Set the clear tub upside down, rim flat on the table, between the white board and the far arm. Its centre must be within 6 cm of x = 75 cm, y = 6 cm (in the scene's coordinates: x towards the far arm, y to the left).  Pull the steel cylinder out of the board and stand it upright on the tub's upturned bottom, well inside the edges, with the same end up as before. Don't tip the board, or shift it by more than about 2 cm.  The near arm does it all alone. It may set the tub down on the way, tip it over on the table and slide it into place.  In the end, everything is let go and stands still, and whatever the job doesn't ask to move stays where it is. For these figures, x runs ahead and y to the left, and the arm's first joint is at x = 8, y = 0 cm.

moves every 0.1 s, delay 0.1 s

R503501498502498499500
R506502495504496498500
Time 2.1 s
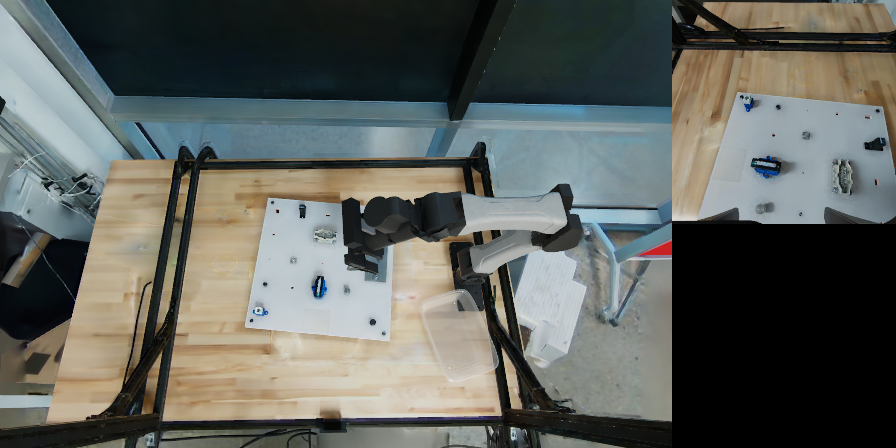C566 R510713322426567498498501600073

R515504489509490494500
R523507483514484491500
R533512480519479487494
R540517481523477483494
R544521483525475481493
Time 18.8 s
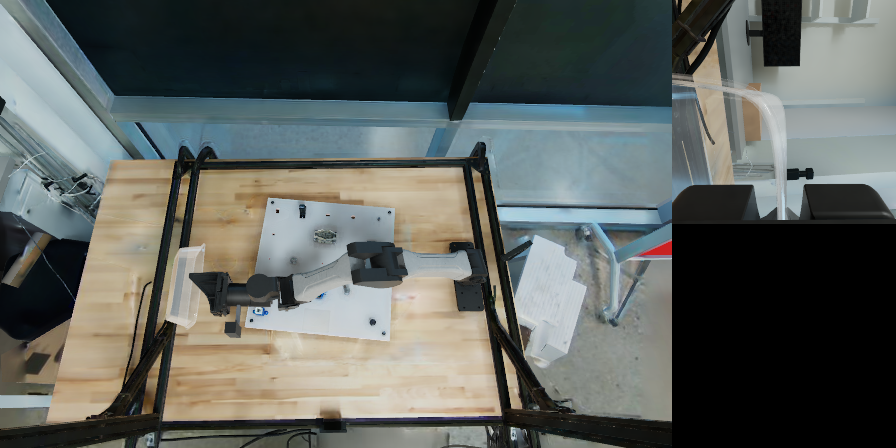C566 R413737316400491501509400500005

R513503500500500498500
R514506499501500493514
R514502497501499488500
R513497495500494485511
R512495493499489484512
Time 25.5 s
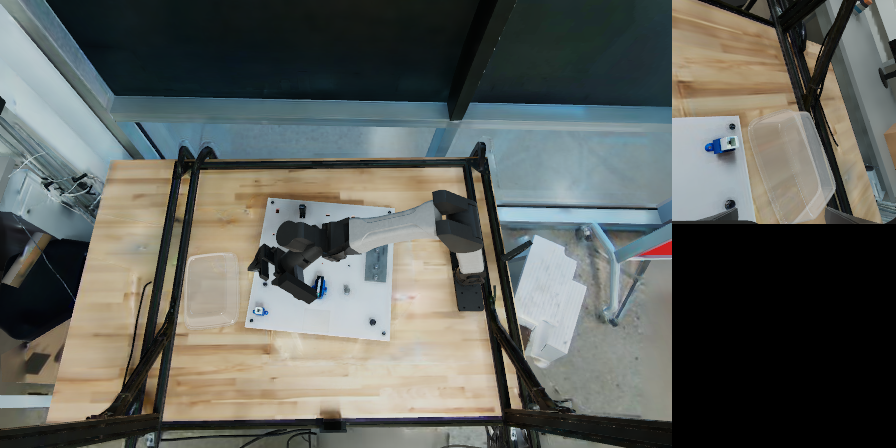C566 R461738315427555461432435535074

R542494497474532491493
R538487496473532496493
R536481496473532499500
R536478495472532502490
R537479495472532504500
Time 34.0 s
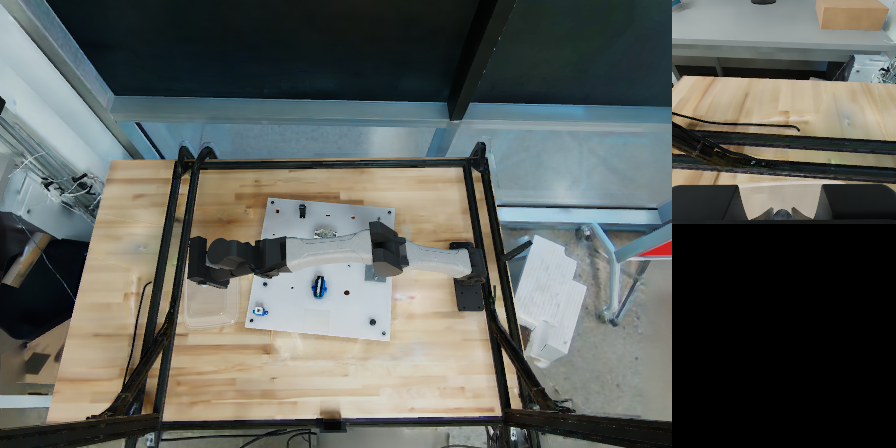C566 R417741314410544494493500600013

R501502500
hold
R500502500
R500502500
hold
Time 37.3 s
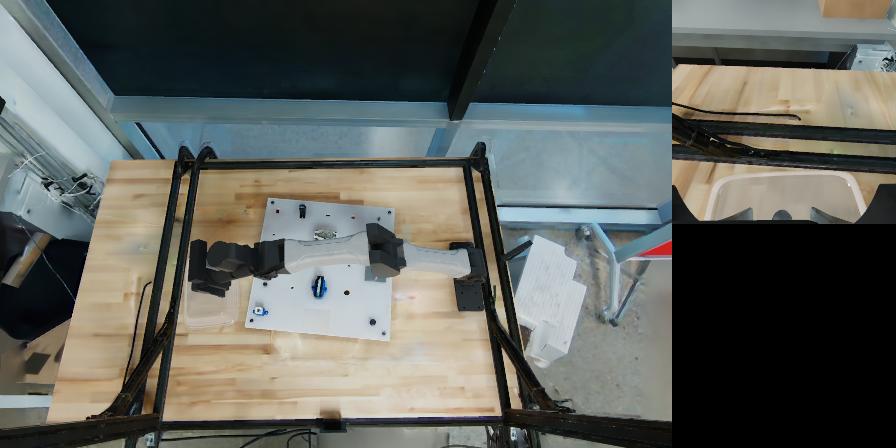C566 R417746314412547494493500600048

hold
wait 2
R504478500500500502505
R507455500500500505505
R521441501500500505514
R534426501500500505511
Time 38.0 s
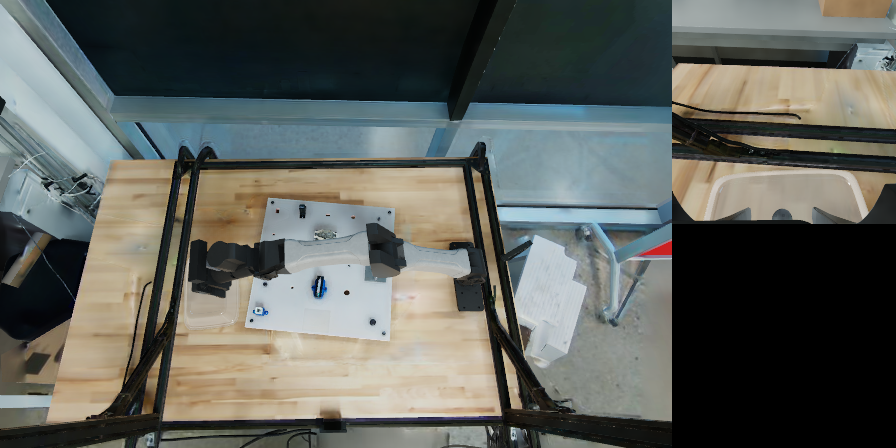C566 R419747314413549494493500600056

R546415502500500507515
R549410503499500511507
R540441502499500508508
R527474502500500505500
R511494501
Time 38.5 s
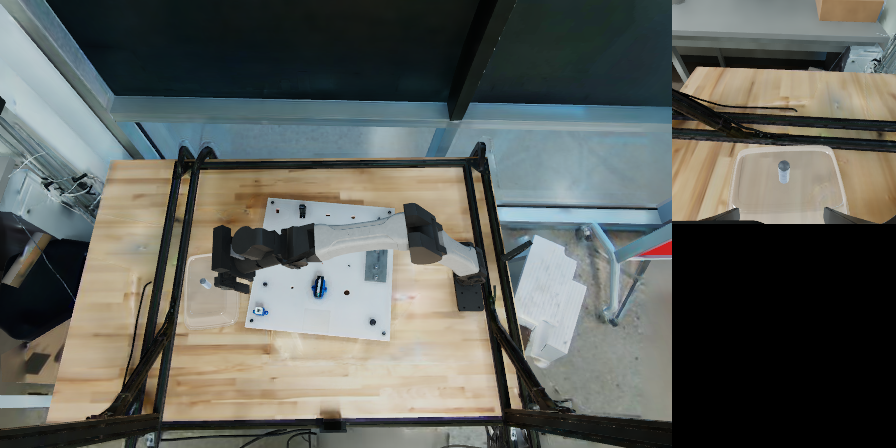C566 R437726315412547494493500600072

R507504501
R503494501
R500487500500500503500
R500486500500500503500
R500486501500500503500
R500486501500500503500
R500487500500500503500
R500487500500500503500
R500487500500500503500
R500488500
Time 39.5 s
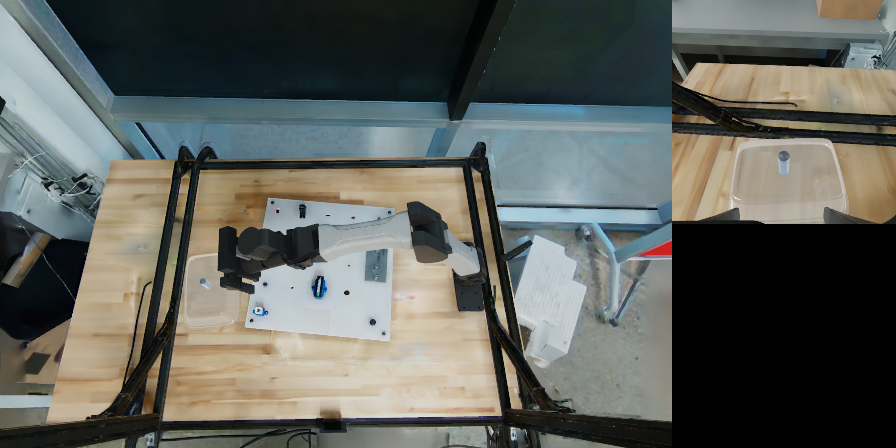C566 R438729315413549494493500600072

R500491500
R500496500
hold
R501504500
R501504500
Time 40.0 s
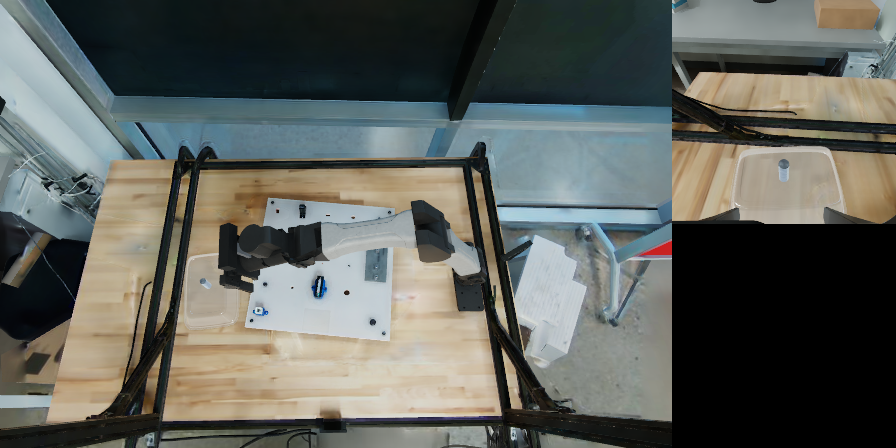C566 R438727315412547494493500600072

R501505500
R501505500
R501504500
R501504500
R501504500
R501504500
R501503500
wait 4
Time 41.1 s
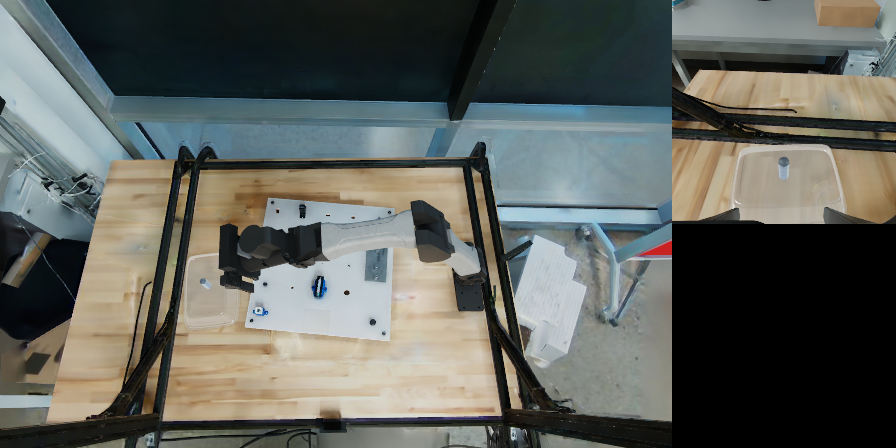C566 R438727315412547494493500600072

hold
hold
hold
hold
hold
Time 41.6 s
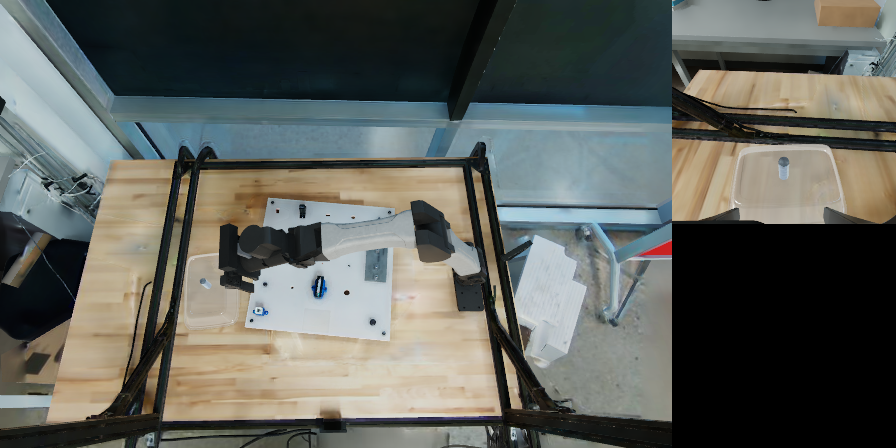C566 R438727315412547494493500600072

hold
hold
hold
hold
hold
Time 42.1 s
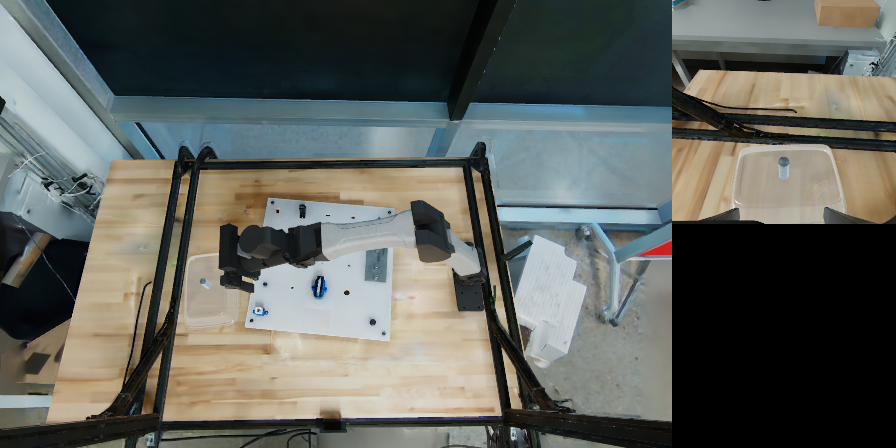C566 R438727315412547494493500600072

done
